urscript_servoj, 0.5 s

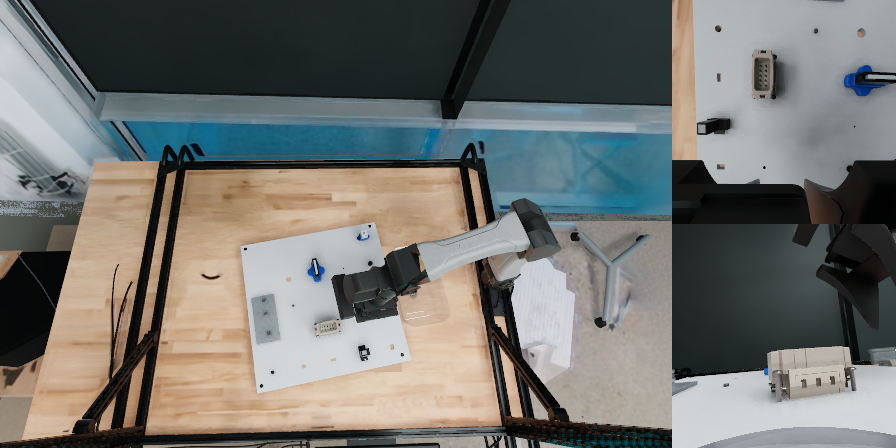R joints 14 99 80 -56 1 1, 323 78 102, 25 5 -97, 22 -98 1, 53. Camera 451 302 1063, -2 -41 -91, -100 1 2
servoj([0.2408, 1.7332, 1.3925, -0.9739, 0.0121, 0.0203])
rq_move(73)

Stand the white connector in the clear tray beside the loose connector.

servoj([0.2783, 1.9338, 1.6655, -1.0023, 0.0239, 0.0766])
